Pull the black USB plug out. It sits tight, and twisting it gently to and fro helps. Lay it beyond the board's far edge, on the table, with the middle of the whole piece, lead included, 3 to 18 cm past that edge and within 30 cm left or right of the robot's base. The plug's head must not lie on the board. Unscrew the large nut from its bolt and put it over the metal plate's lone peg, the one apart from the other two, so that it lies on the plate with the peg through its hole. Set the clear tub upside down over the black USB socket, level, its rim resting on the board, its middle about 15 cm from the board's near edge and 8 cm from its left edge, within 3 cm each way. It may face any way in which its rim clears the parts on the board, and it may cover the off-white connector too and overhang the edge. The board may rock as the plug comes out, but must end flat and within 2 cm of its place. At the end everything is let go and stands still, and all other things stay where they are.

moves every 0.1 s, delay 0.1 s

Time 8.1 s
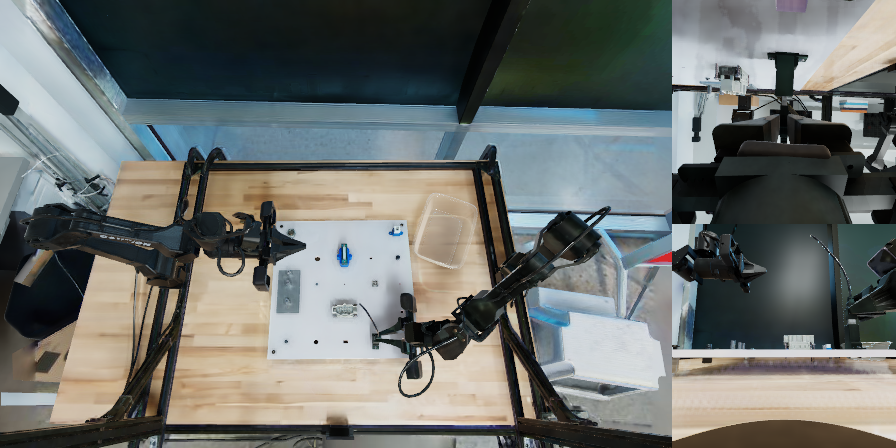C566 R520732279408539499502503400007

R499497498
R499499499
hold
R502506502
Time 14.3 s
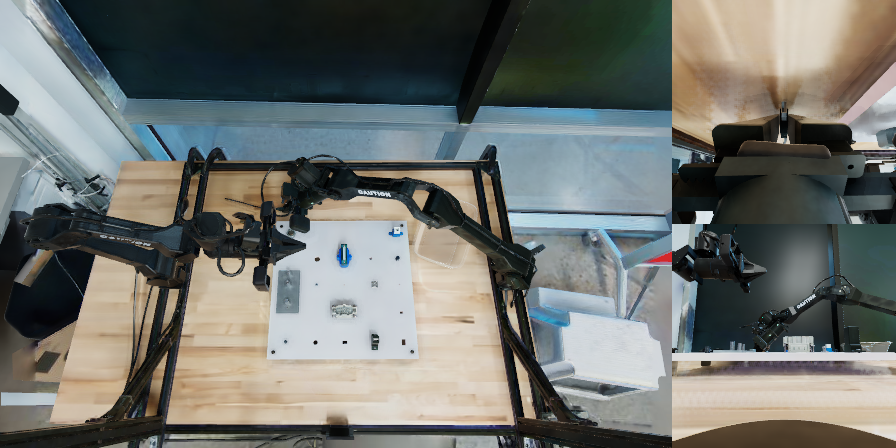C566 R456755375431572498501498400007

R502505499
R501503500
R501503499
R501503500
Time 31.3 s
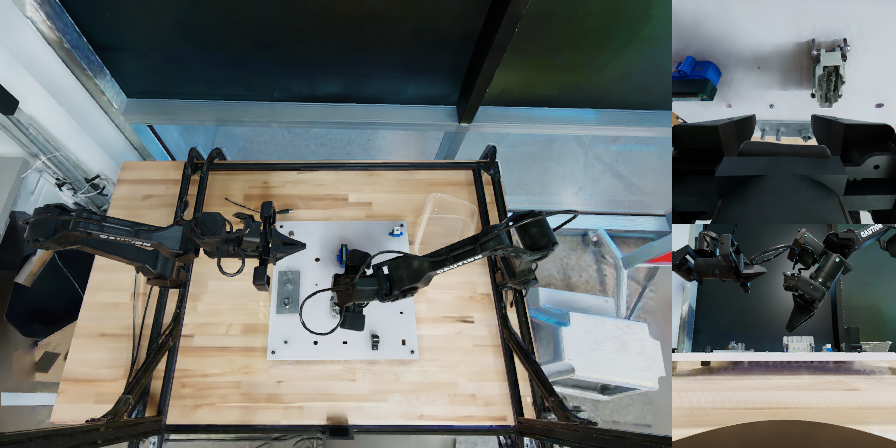C566 R499735308447583516486510401056

R537501504502505489505
R536501505502505490500
R536501505503505490505
R537502506503505489505
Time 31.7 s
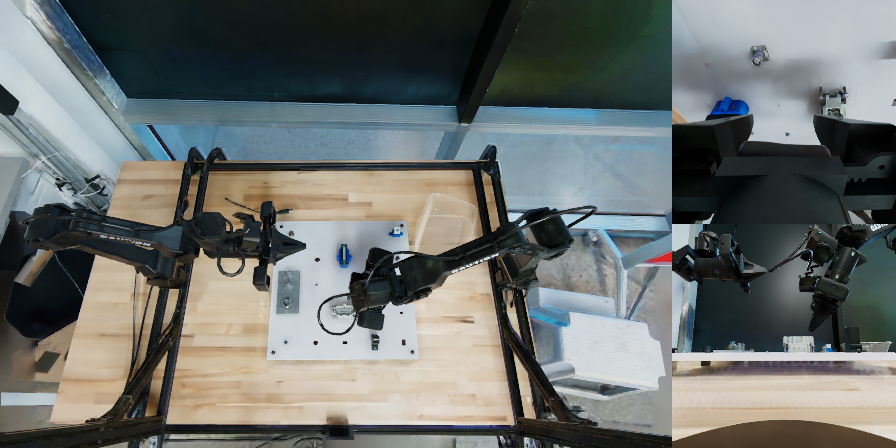C566 R513735310461589522481515403062

R536501506503505490500
R536502508503505490505
R536503509504505489505
R535503510504505489500
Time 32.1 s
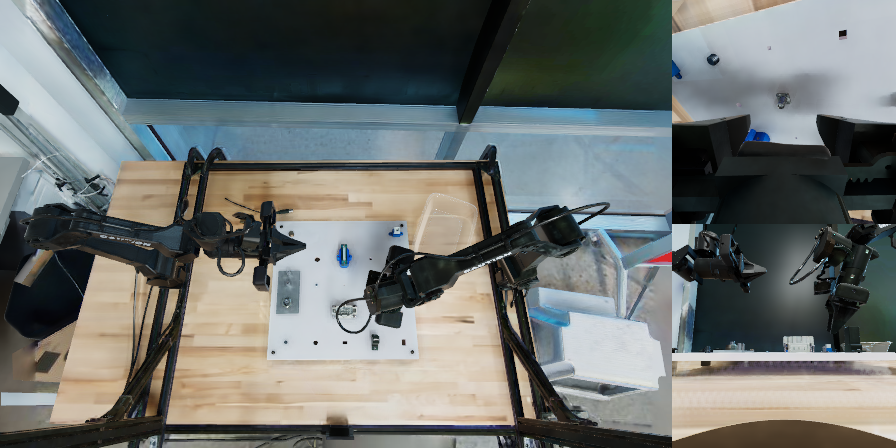C566 R527736313476593528477523405068

R535502511504506490505
R535502513504506490505
R534502513504506490500
R534502514505506490505
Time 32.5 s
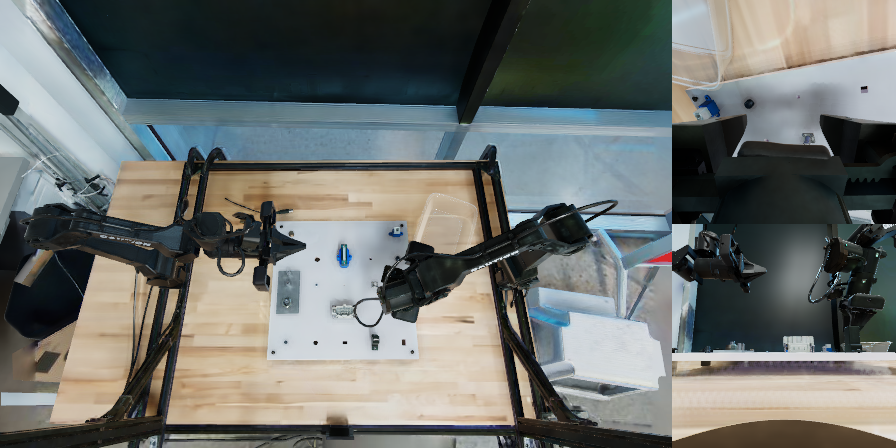C566 R541737317492593535473532409074

R532502515505506490505
R530501514504505491500
R519500509502503495500
R515500507502503496500
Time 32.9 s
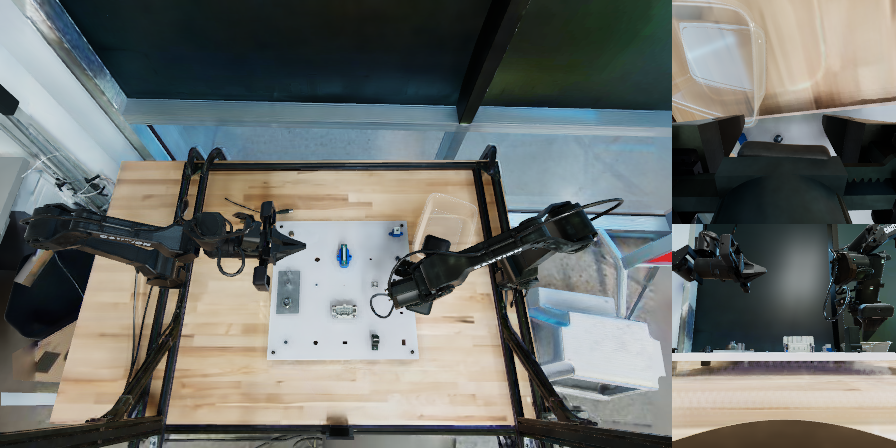C566 R553737323507591540471540413079

R515500508503503495500
R515500508503503495500
R512500506502502496500
R509500505501502498500
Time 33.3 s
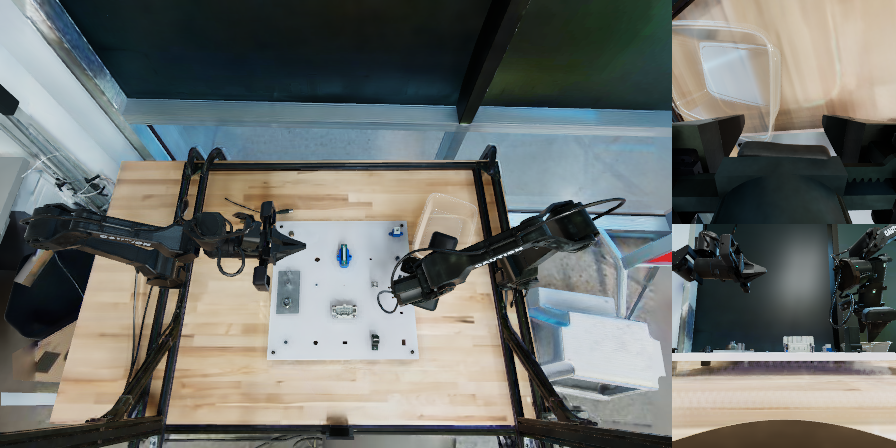C566 R559737325513589543471545416079

R508500504501502498500
R507500503
R506499503501501498500
R506500503
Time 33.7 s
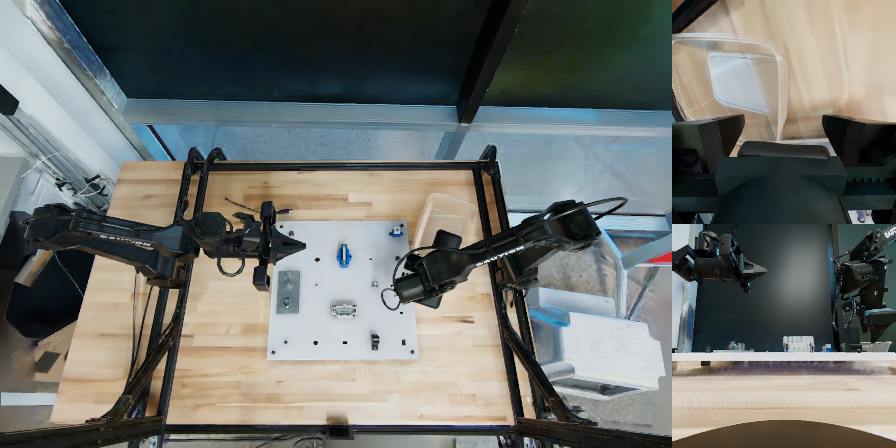C566 R562737327517588544470547417079

R506499503501501498500
R505500502
R502500501
hold
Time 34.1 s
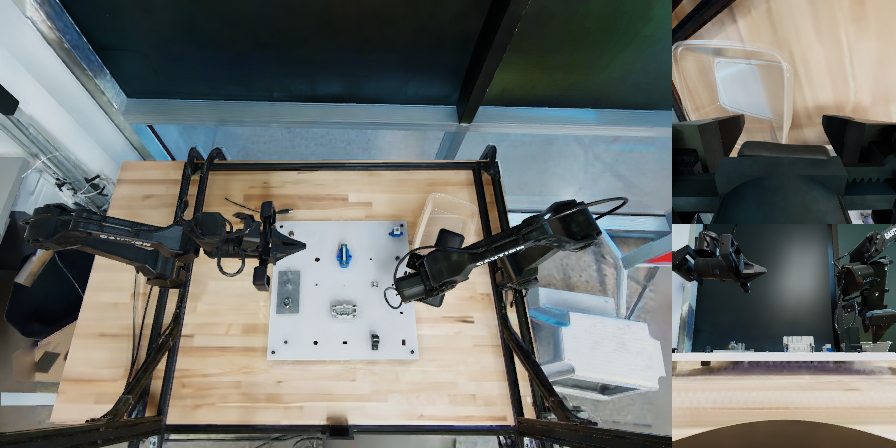C566 R563737328519587545470548418079

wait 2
R501506503
R503513507
R503515508500500500492
R502512507500500500492
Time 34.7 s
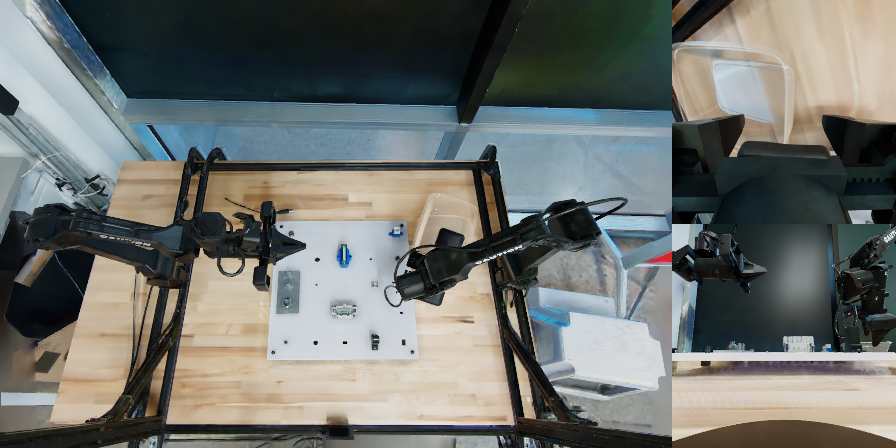C566 R564740329519587545470548418078

R502510506500500500495
R502506503
R501505502
R501504503
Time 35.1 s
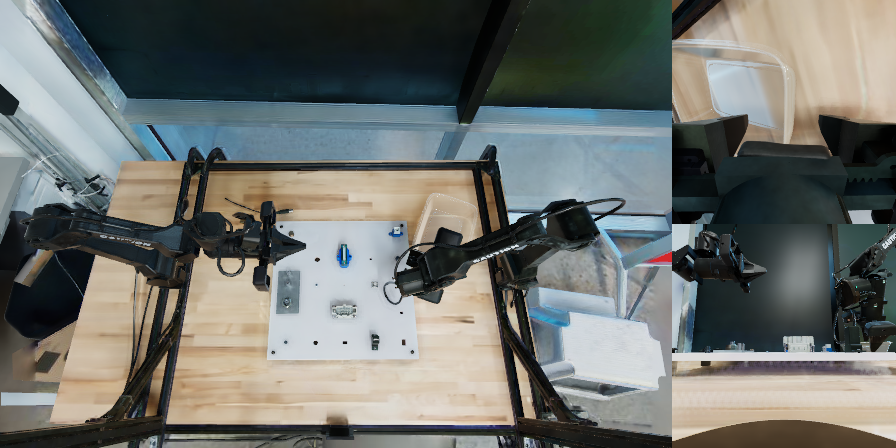C566 R565744331519588544470548418072

R501505503
R501505503
R501506503
R501505503
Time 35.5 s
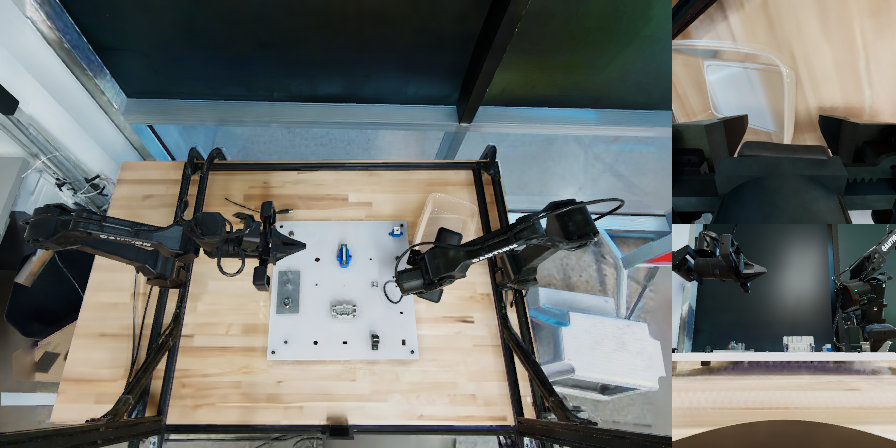C566 R565746332519588544470548418072

R500503501500500500460
R500501500500500500460
R500500500500500500460
R500500500500500500460
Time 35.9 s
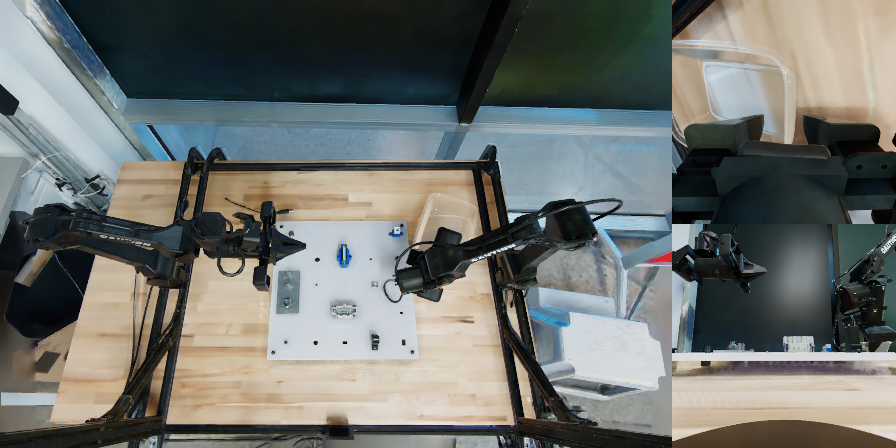C566 R566747333519588544470548418034

R500500500500500500472
R500500500500500500490
hold
hold
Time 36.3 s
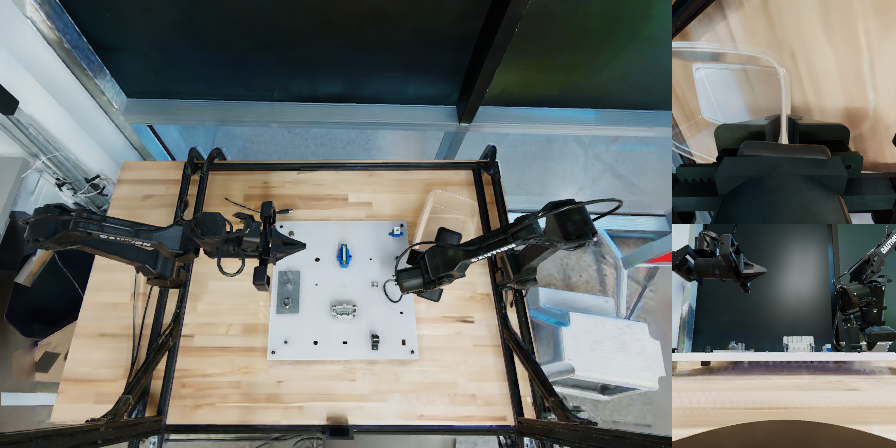C566 R566747333519588544470548418005

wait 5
R501493500
R503486500
R502475500
R502468500
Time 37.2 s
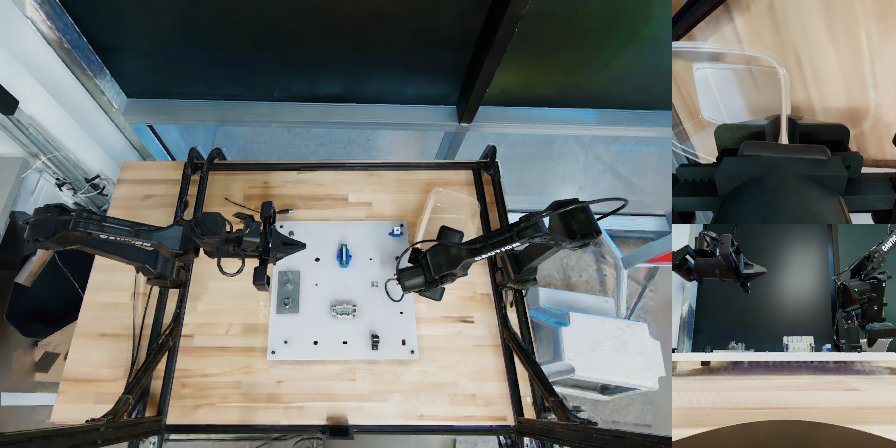C566 R566743333519587544470548418005

R489470496499502508496
R478476491498503515496
R471478488497505519496
R473477488496505519496
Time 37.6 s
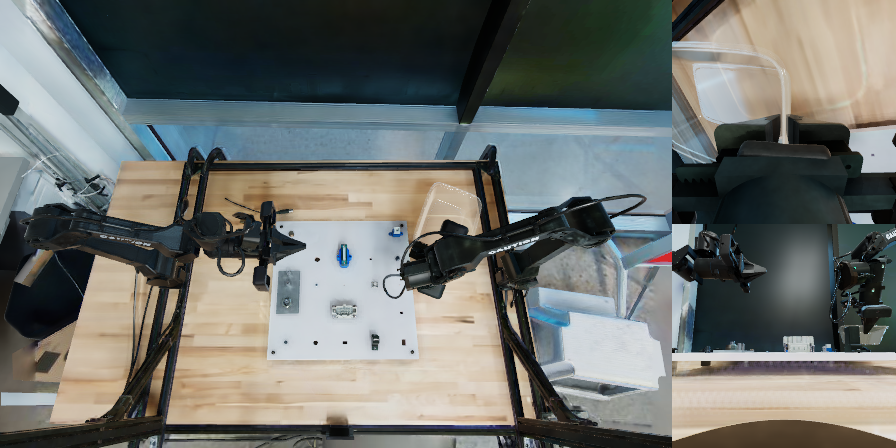C566 R561732331509590543462543418005

R475476488495504519496
R475475488495504519496
R475474487495504518496
R476473487495504518496
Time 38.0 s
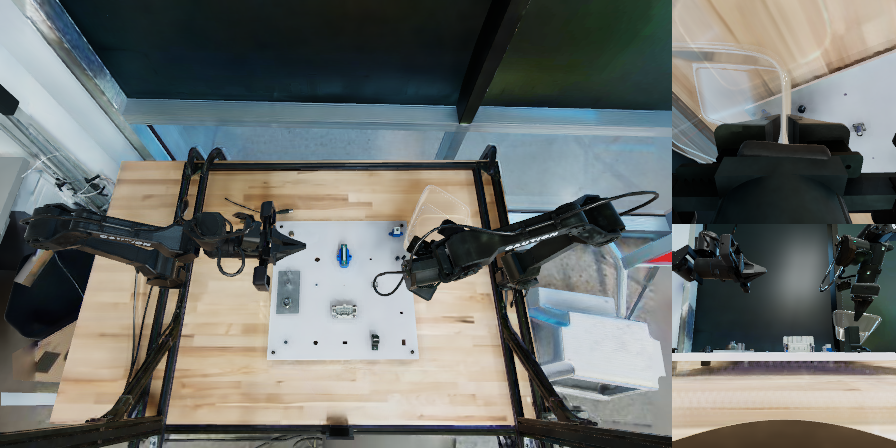C566 R551723326488592537448526419005

R477473487494504518496
R478473487493505518496
R479473486492504518496
R479472485492504518496
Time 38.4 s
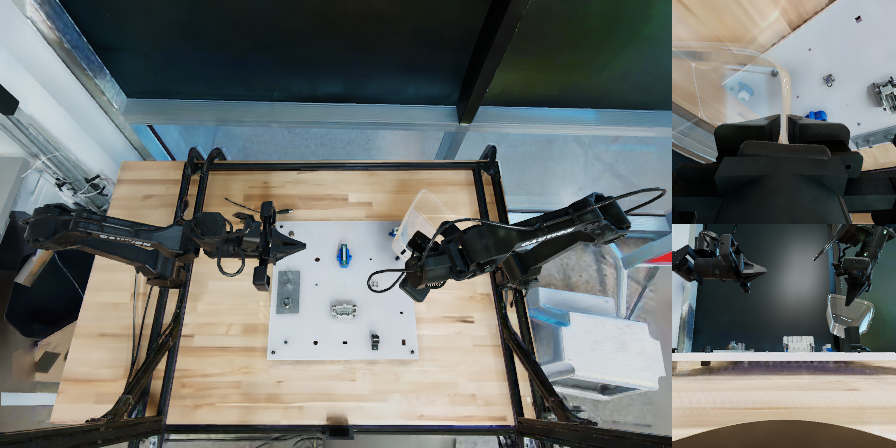C566 R542712321468589531439506421005

R480472485492504517496
R479472485492504517496
R480473486491504517496
R480473485491504517496
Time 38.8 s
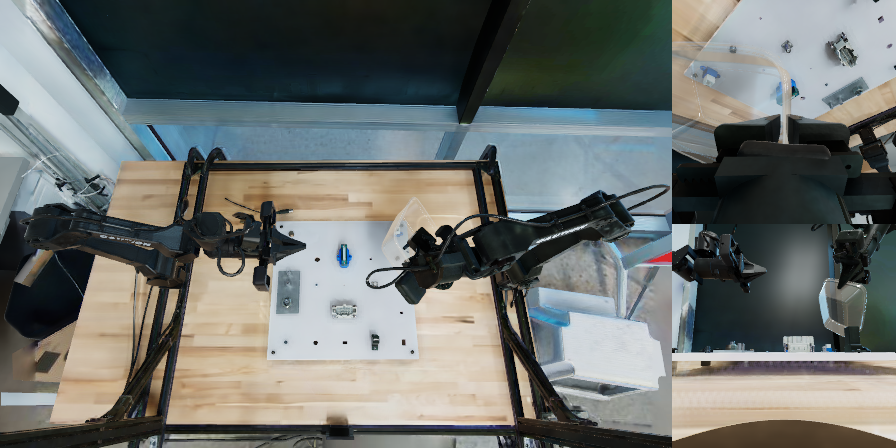C566 R533702315449583524436482425005

R479474484490504517496
R479475483490504516496
R479476484490504516496
R478477483489504516496
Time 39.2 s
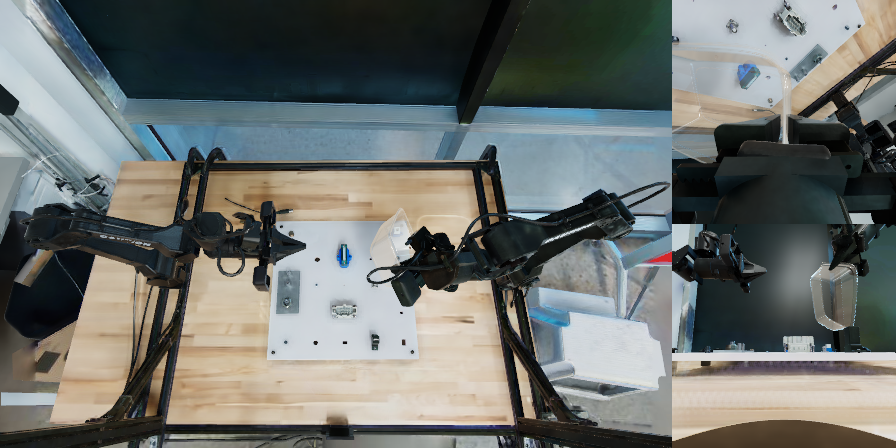C566 R525692308432572517439458433005

R478480482488504516496
R477482482489504515496
R476485481489504515496
R476488481488504515496
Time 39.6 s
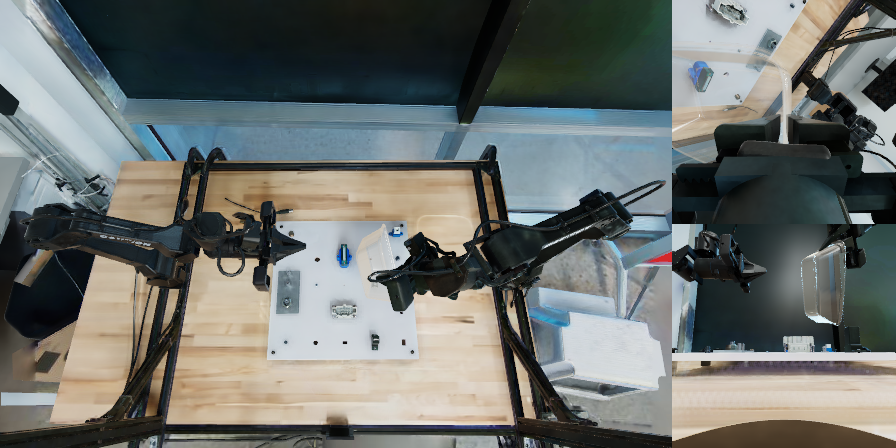C566 R516684301419558511447437444005

R476492481488505515496
R476496481488505515496
R476503482488505515496
R477507482488505514496
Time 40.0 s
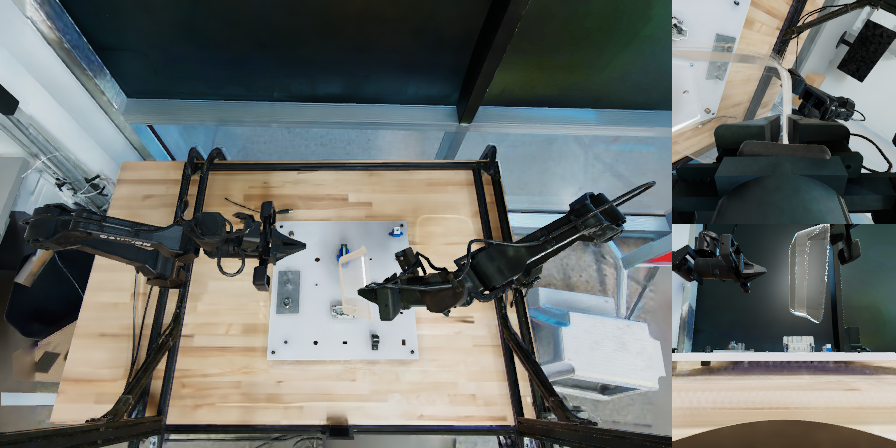C566 R506682293410542509459419459005

R480512485489506514496
R484516487489507515496
R489521492489508515496
R494521495490508514496
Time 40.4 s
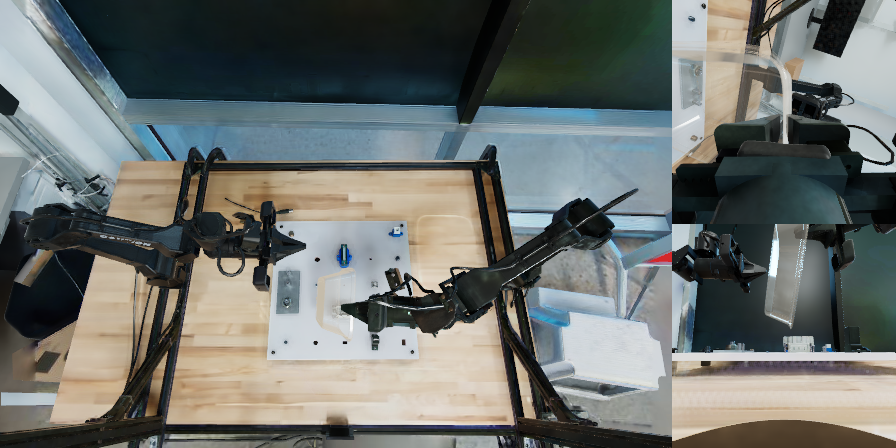C566 R498688287404524512474407475005

R497513499494505508496
R502511501495505508496
R505510504494506510496
R505511504494506510496
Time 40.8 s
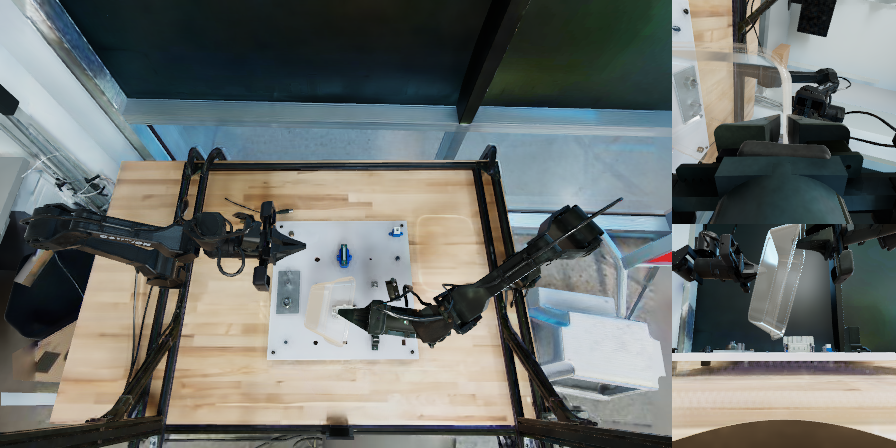C566 R498694287402512518485402486005

R506507504495504507496
R506505503496503505496
R506504503497503504496
R505504502497503504496
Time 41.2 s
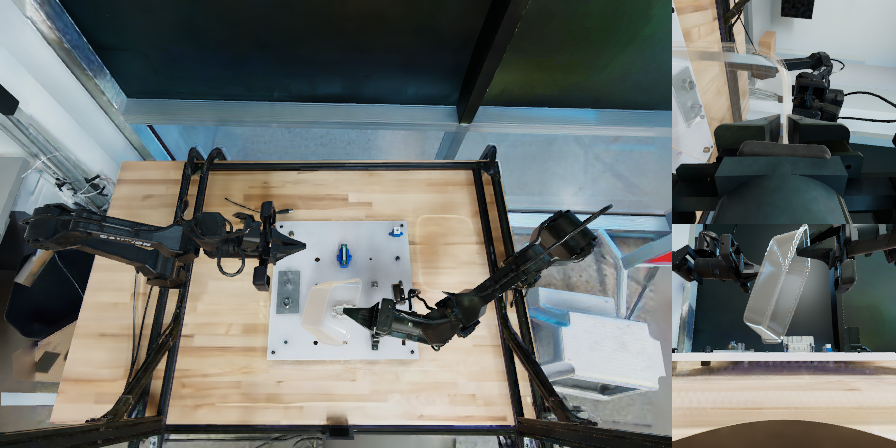C566 R500696288403504524494400493005

R505504503497502504496
R505503502497502504496
R504503502498502503496
R503502501
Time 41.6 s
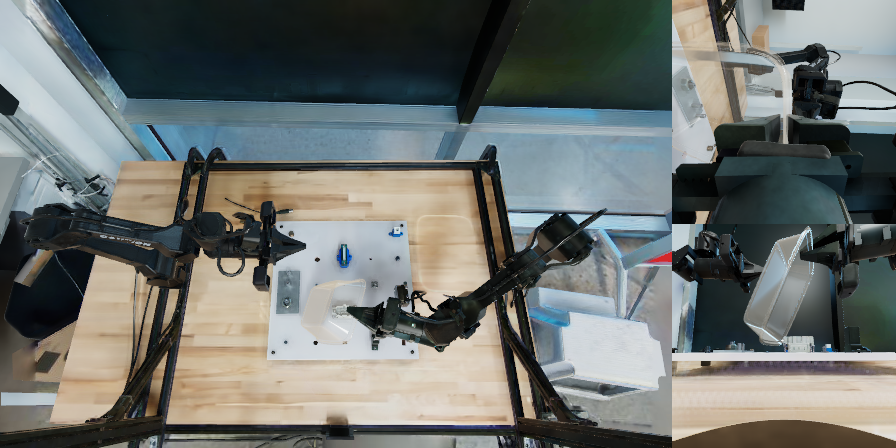C566 R502698289404499527500400497005

hold
hold
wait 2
R500501500500500502496
R500505500501500504496
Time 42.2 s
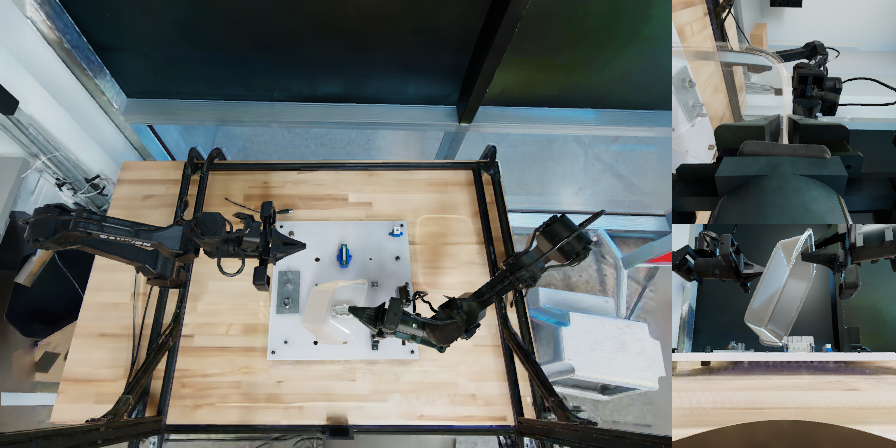C566 R502698289404498527501400497005

R500506501502500505496
R500505500502500504496
R500505500501500503496
R500506500501499503496
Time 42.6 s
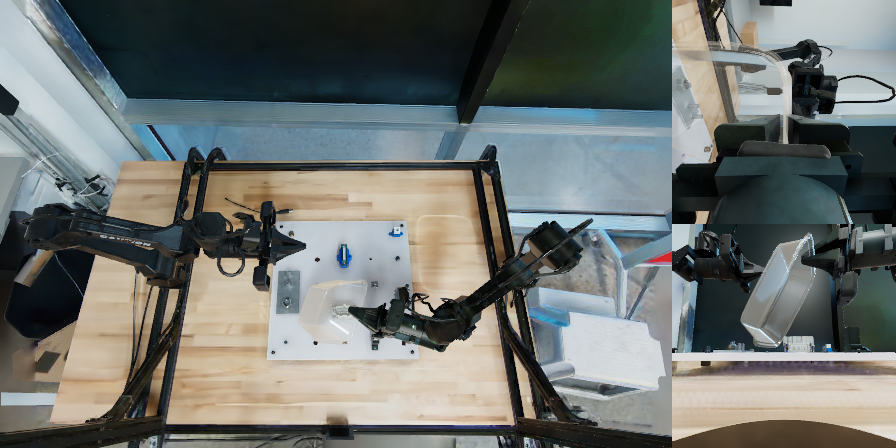C566 R503700289404492528507400496005

R500507500502499504496
R500505499502499504496
R500505500
R500506500
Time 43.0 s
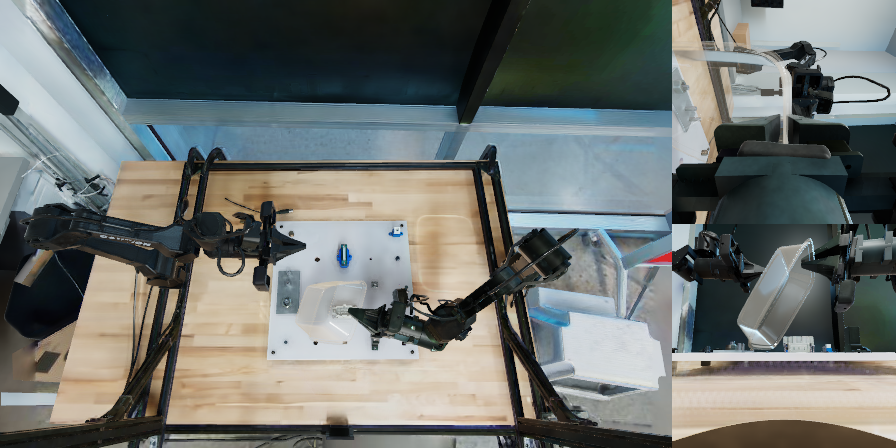C566 R503702289404487526512401494005

R500504500
R500503500
R500503500
R500504500
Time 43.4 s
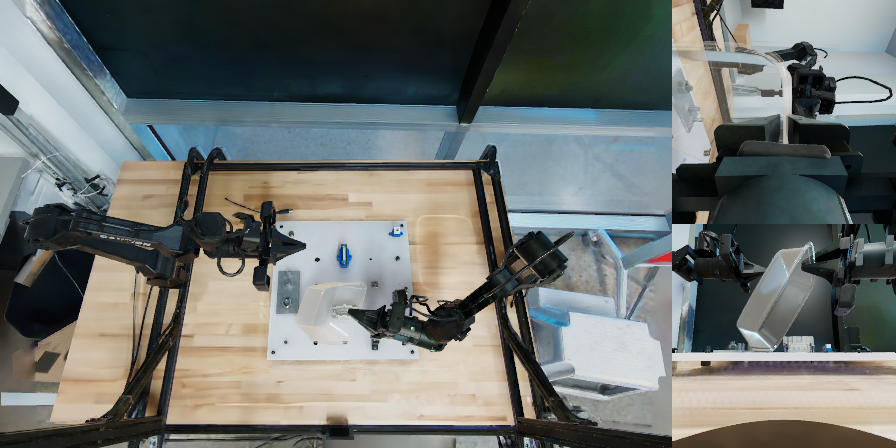C566 R503704289404487526512401494005

R500504501
R500500500
hold
hold
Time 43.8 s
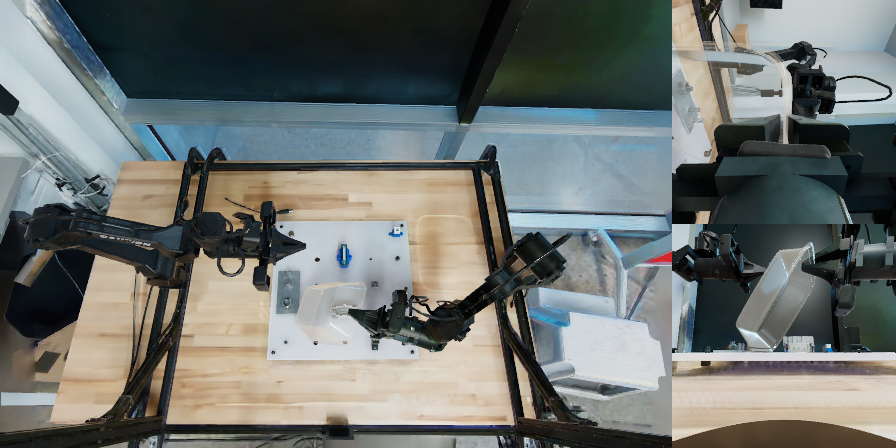C566 R503704289404487526512401494005

hold
hold
R504502499499500498514
R508505498498500496509
R513507496498500493518
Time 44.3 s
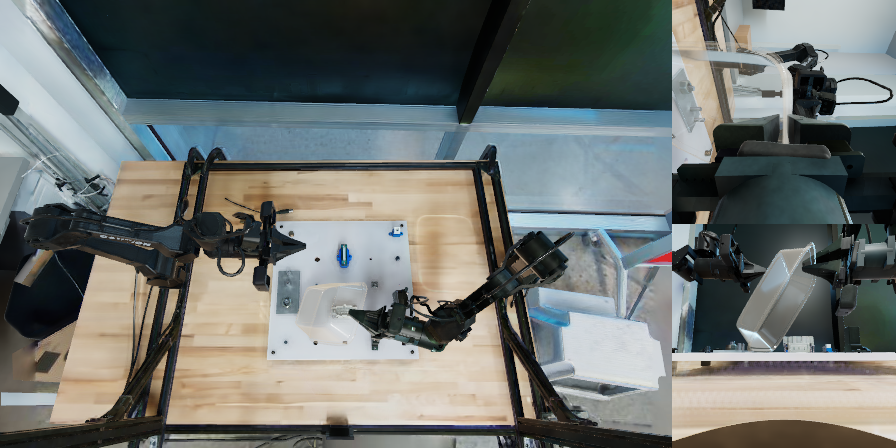C566 R503705289404489526510401494011

R515506496497501492511
R518509495497501491522
R519512495497501490515
R518515495496500489523
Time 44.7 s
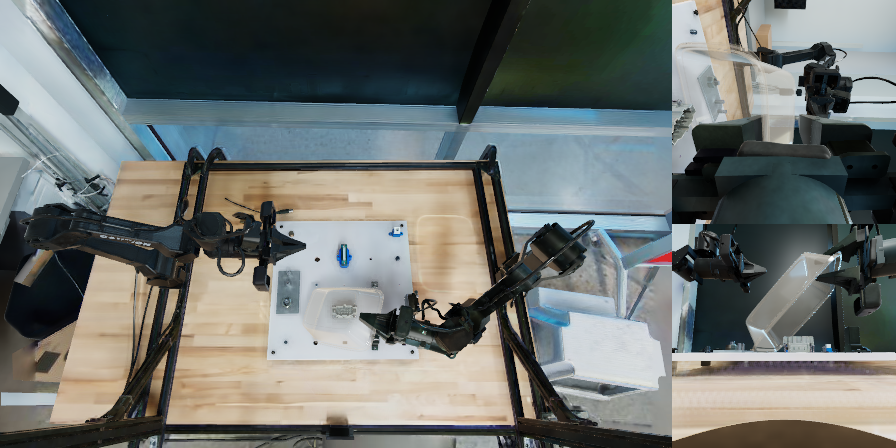C566 R510708287404501527498400498034

R517516495496500488515
R515519496496500488523
R514521496496501490515
R512524496496500490521
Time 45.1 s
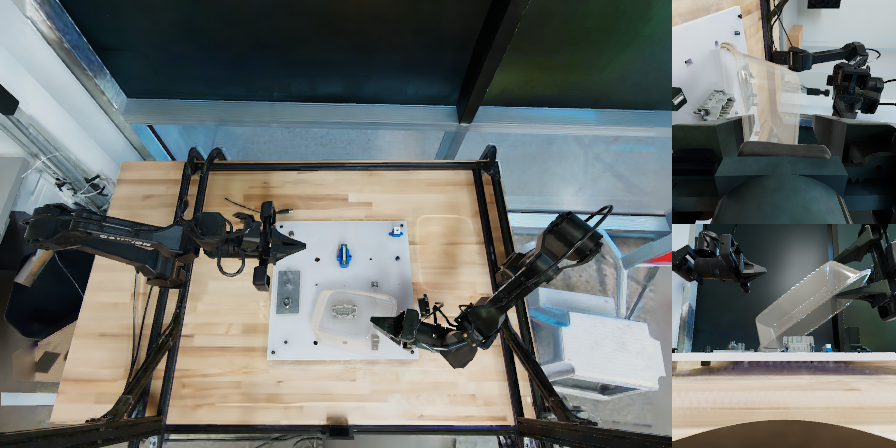C566 R517715285405518527482402503062

R510525497496500489513
R507529498496500488508
R506531498496500488500
R504530498497500489500
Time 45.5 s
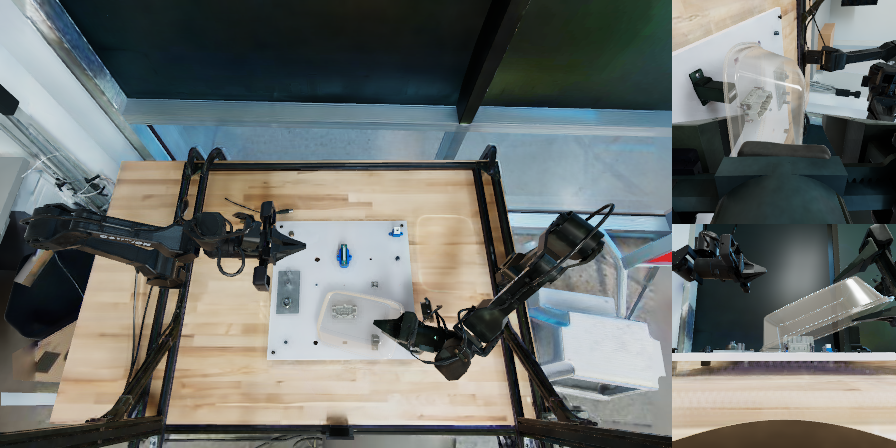C566 R521726284410534526467406508079

R502526499497500490500
R502519499496500491500
R504514498496500491500
R506510497497500493500
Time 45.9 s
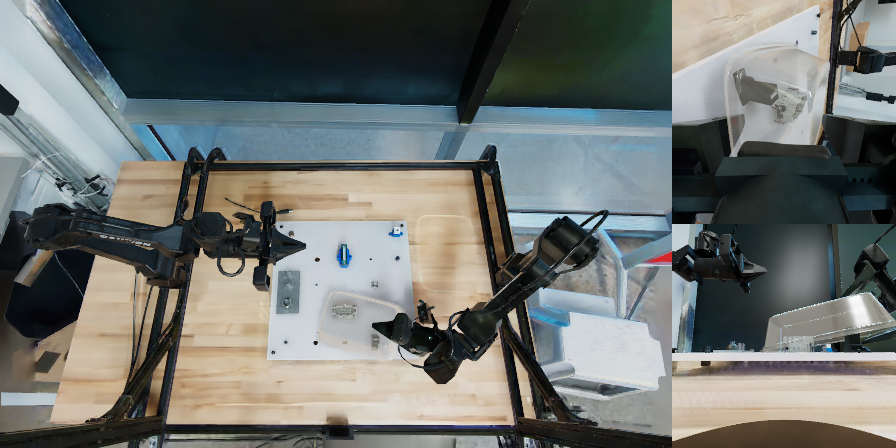C566 R522736284416548525454412511079

R509508496498500494500
R511504497
R511501496
R509502497
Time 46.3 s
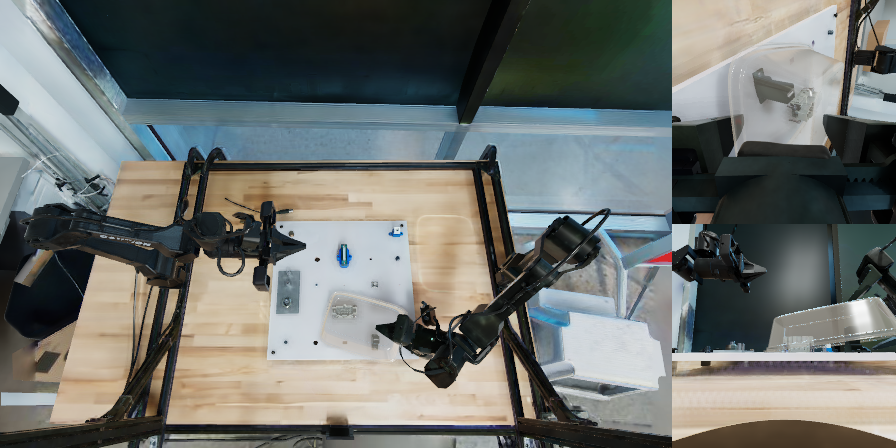C566 R526738283419553524448416514080

R508502498
R507501497
R507501498
R506500498
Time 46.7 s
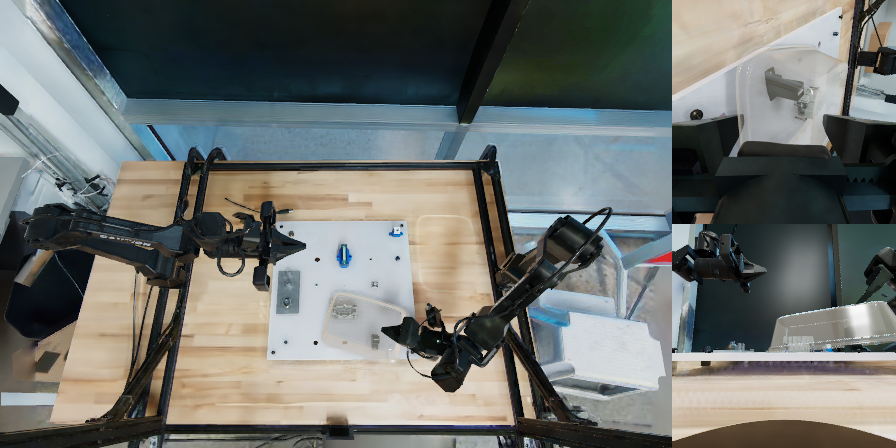C566 R529739282419554524447416513080

R506500498
R504499498
R502499500
hold
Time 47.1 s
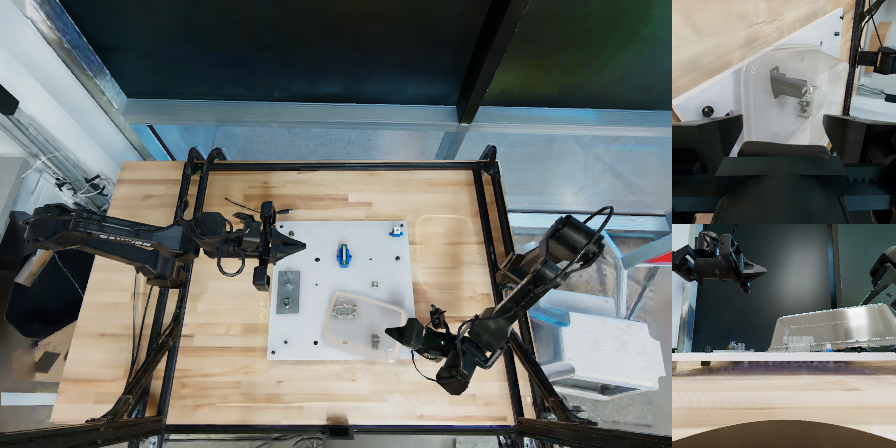C566 R531738282419554524447416513080

hold
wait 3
R508497497
R515494495
R521482493
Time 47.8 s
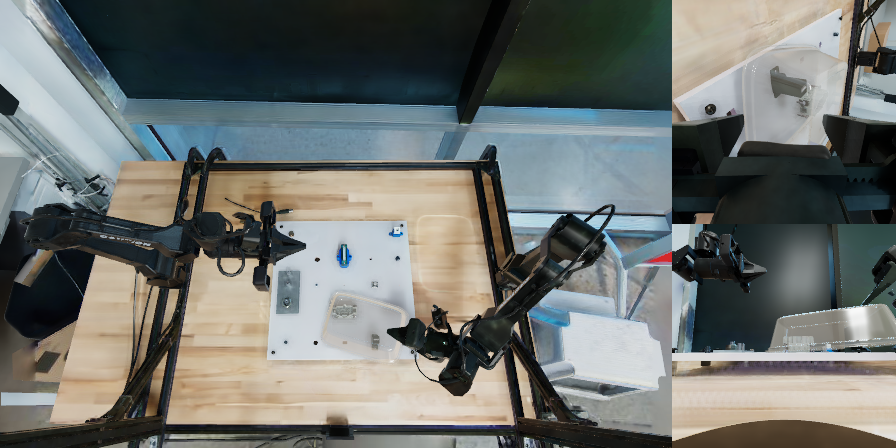C566 R533738281419554524448416513080

R523472493
R521461493
R518455495
R509471497
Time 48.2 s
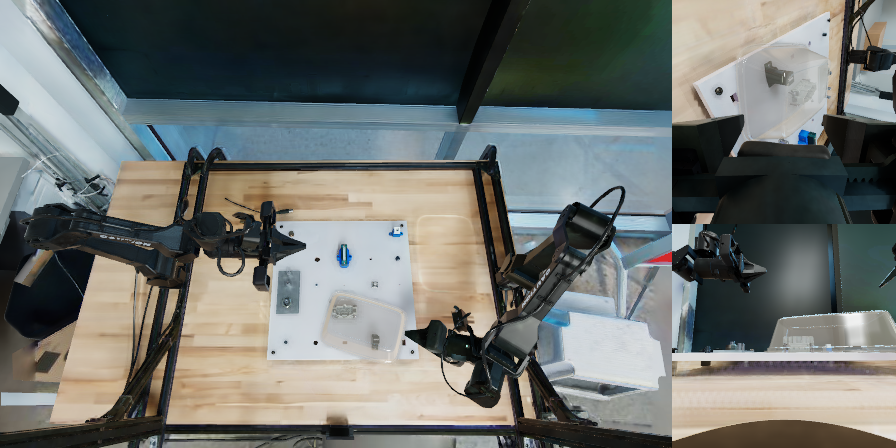C566 R541726278419554524448416514080

R503490499
hold
hold
hold
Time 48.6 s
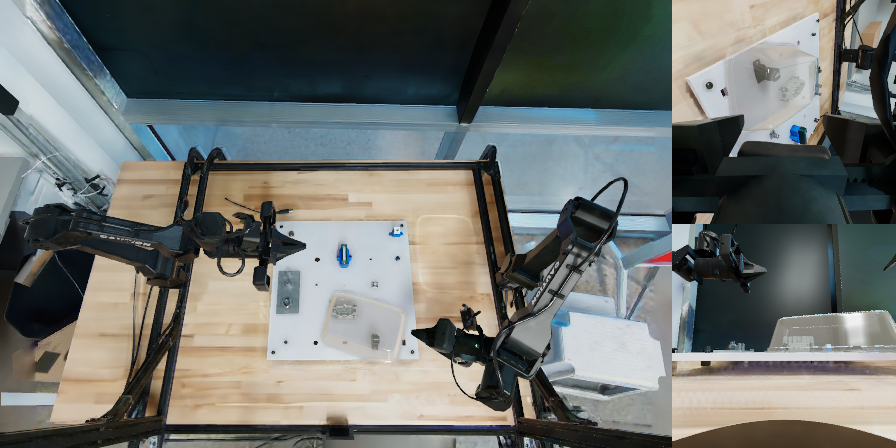C566 R543720278419554524448416514080

hold
hold
hold
hold
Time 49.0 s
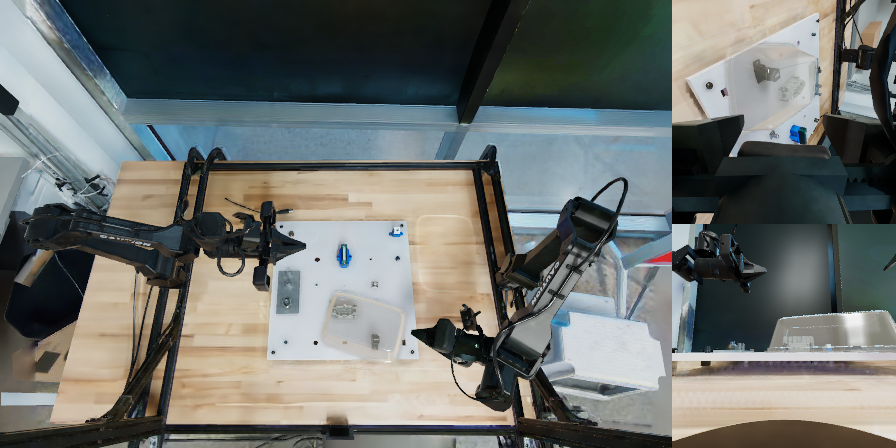C566 R543720278419554524448416514080

hold
hold
hold
hold
